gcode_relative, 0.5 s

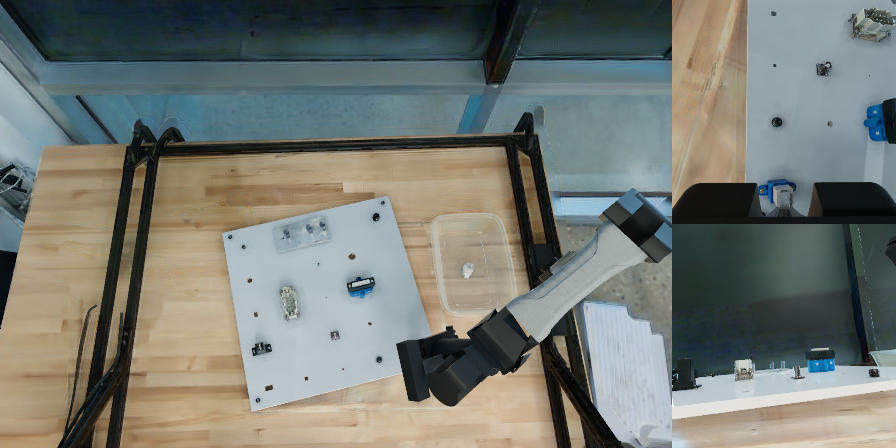R 283 133 85, 53 -14 -84, 19 -94 28, 6. Camera 443 283 1062, 1 -39 -92, -100 2 -1

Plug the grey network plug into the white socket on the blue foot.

G91 G1 X0.9 Y-1.2 Z-1.6 A-0.4 B0.1 C-0.1 S0.0
